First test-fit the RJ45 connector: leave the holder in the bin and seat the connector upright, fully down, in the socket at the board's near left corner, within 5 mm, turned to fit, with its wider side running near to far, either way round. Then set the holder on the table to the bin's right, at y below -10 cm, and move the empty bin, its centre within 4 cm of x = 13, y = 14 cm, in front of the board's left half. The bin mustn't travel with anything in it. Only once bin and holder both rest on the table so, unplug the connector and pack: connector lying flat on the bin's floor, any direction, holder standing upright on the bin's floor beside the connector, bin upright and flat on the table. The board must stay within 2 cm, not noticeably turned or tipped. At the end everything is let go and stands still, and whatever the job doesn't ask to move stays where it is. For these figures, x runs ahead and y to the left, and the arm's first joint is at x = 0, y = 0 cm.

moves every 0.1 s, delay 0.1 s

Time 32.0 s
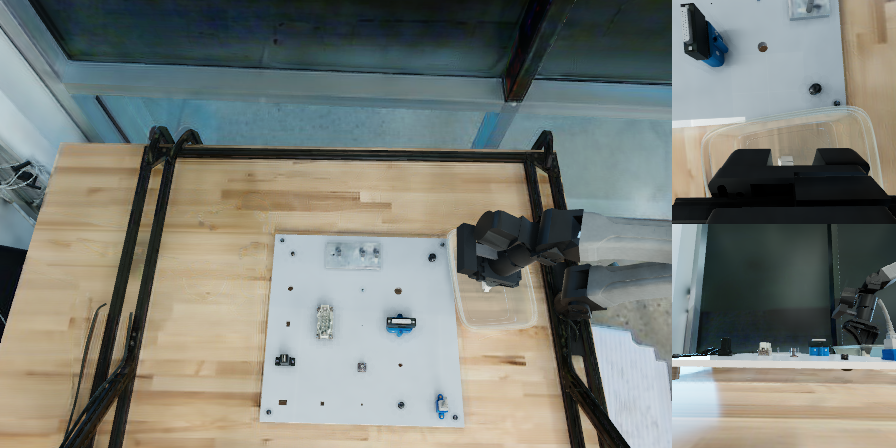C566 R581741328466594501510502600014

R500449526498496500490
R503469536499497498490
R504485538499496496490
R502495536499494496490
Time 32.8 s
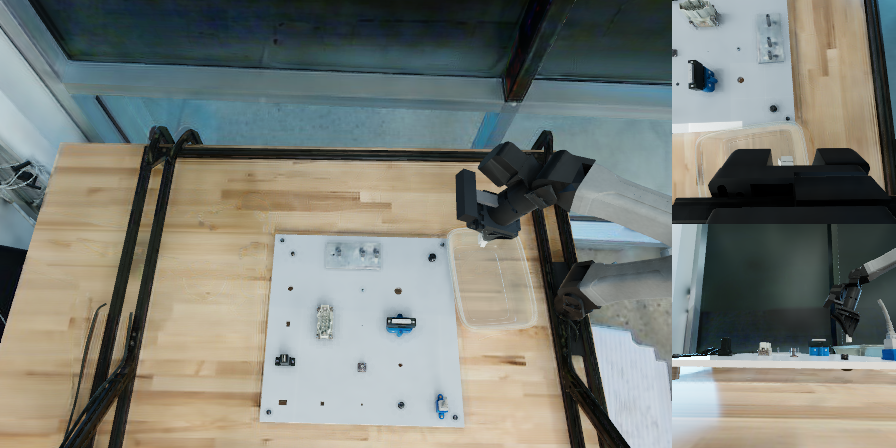C566 R578729350464593502510502599014

R497496533500503499490
R494498534501504501490
R492499539502506502490
R489501548503508503490
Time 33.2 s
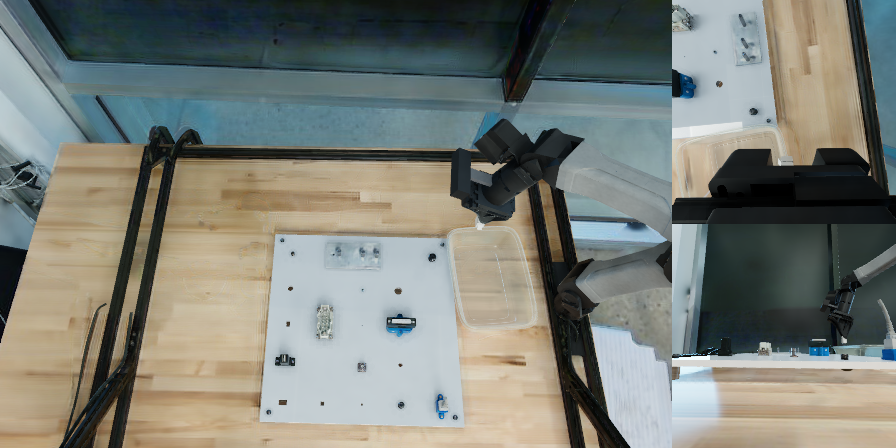C566 R577730359466594503516503599014

R490499540503506503490
R490509532504504503490
R491519527504502503490
R493529521503502502490
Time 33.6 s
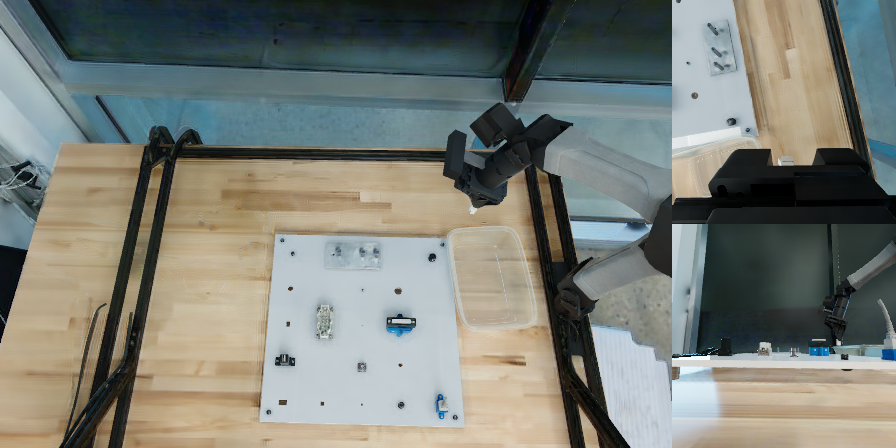C566 R575733369464593508522501597014

R498534514
R500532508
R499520508
R499515508
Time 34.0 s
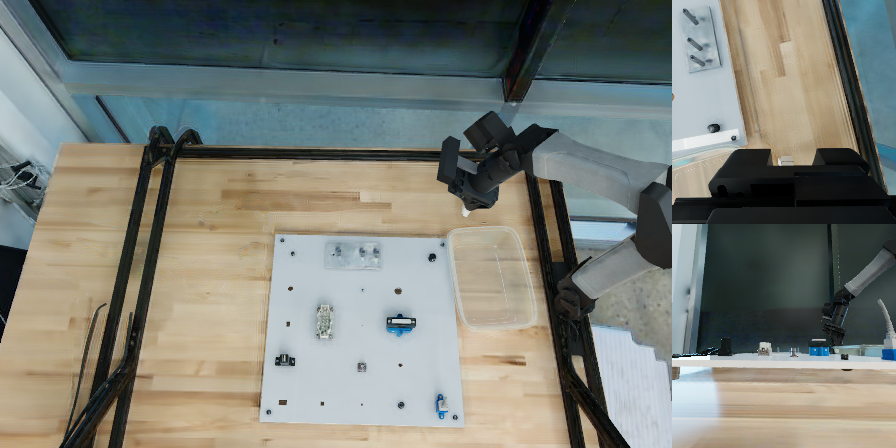C566 R575742370464593507523501597014

R501514506500501500490
R503516503
R504516502
R504513502
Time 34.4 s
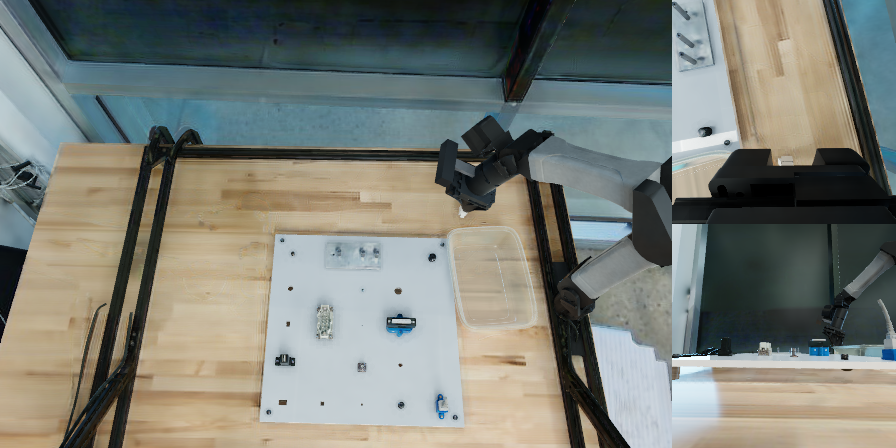C566 R574745370463593508523500597014

R504511501498501498490
R505511501497501498490
R506513499497501497490
R507513498497501497490
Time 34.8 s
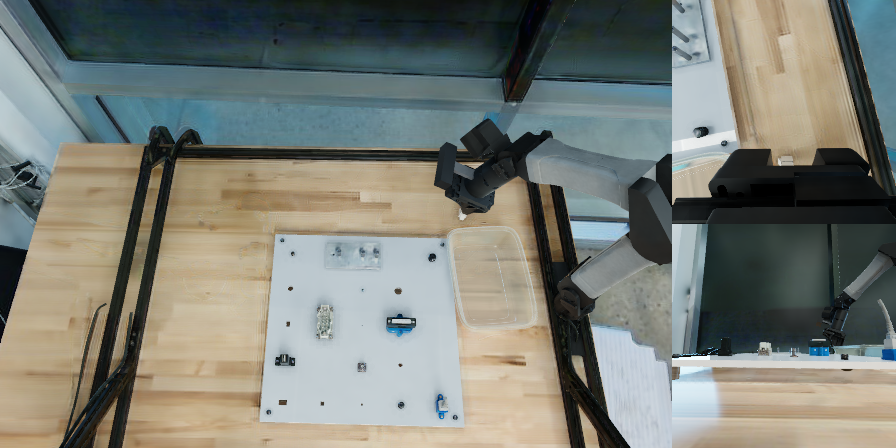C566 R575747370464593507523501597014

R506510499497501498490
R505507500
R504506502
R504505502
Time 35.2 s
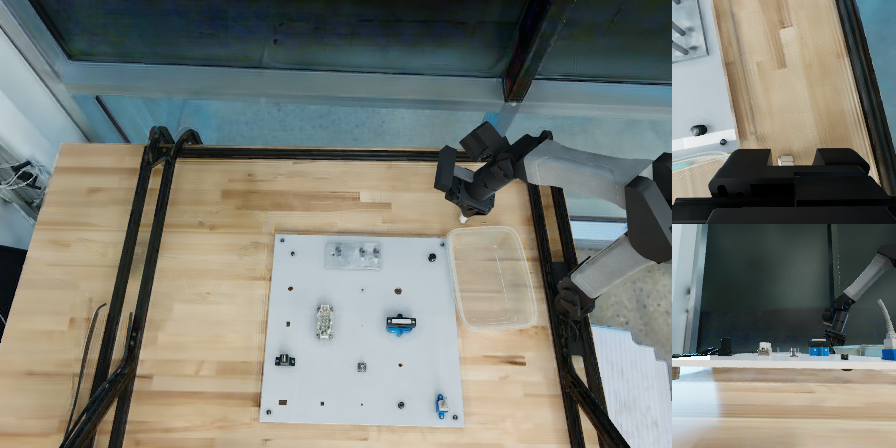C566 R575748369465593506523502597014

R504505502
R504505501
R503505501
R502503500
hold
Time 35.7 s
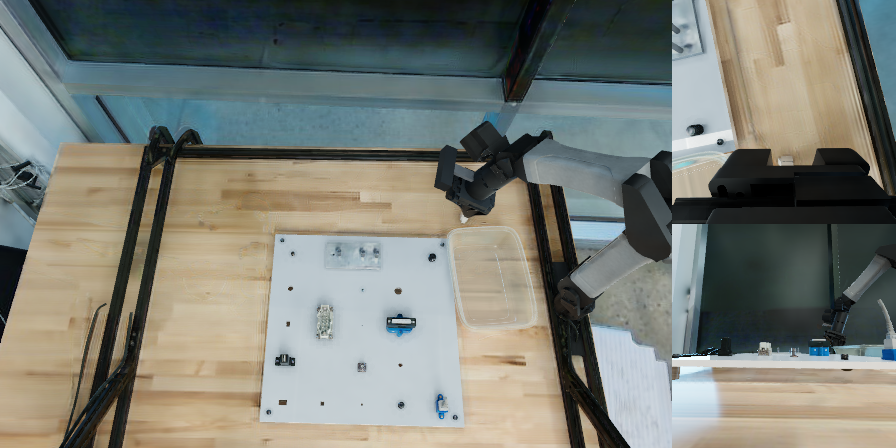C566 R576749369465594506524503597014

R501502500
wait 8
R501501500500499499522
R501501500500499499522
R501501500500500499521
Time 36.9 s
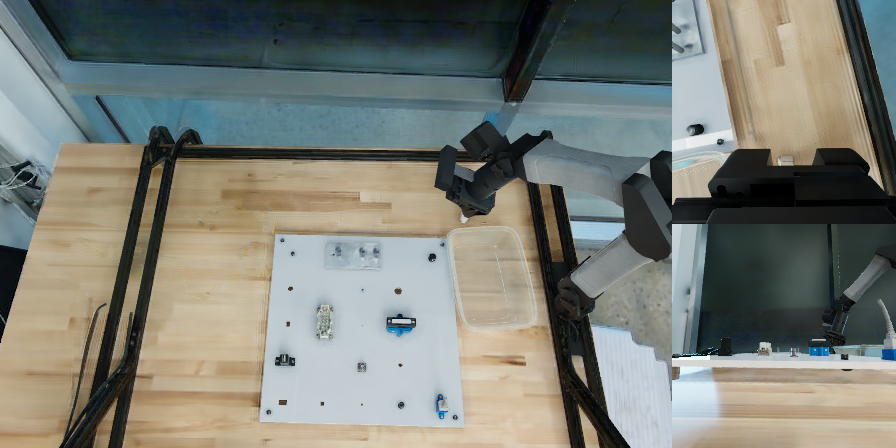C566 R576750369466594504523504597034

R500498501
R499495501
R499495502
R500496502
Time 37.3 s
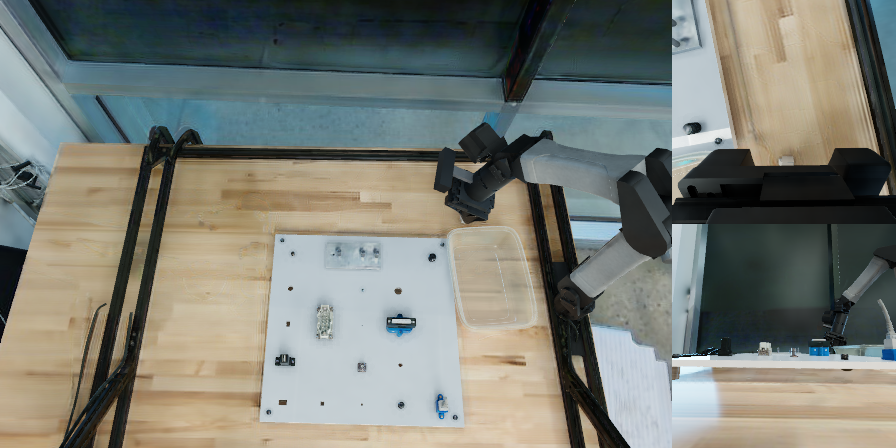C566 R576750369466594504523504597036

R499496501
R499496501
R503485497500501499504
R507474493498501497500
R507462490497499498500
R505453489497498499500
R505460487492494499506
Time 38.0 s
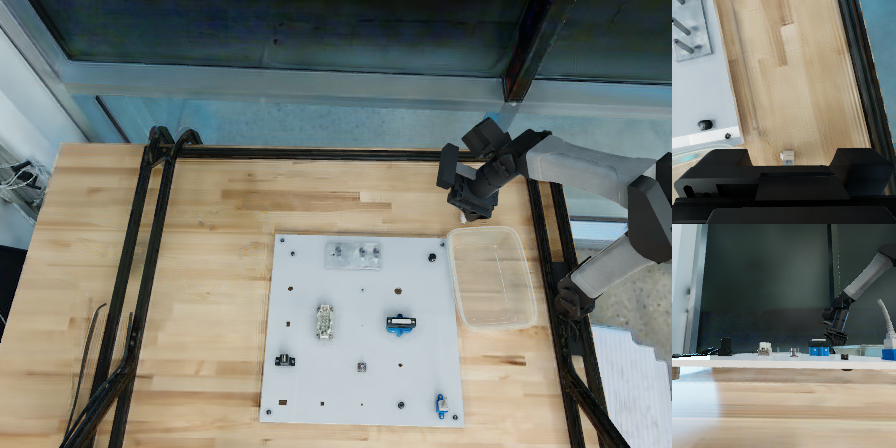C566 R576740369466594505523503597040

R506469482486489499506
R508480478480486498500
R509487475476485497500
R509492473474484496500
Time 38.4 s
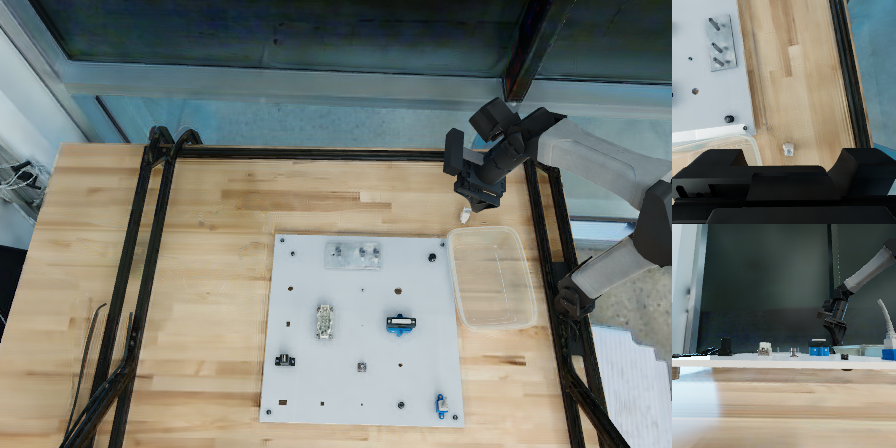C566 R577733368466594494515511598044

R509491471474484496500
R509489472474484497500
R508488473475484498500
R506491478476486498500
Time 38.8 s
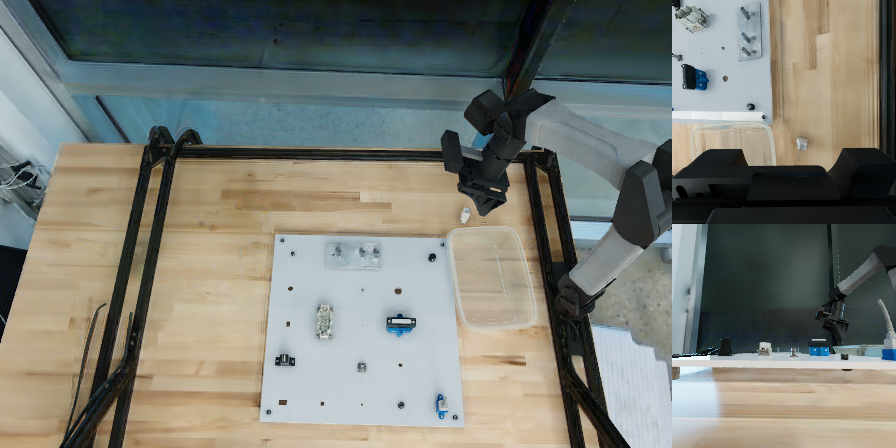C566 R578731364471591472502530595044

R503494483478487499500
R502500486483491499500
R501503488488495500500
R501504489491498500500
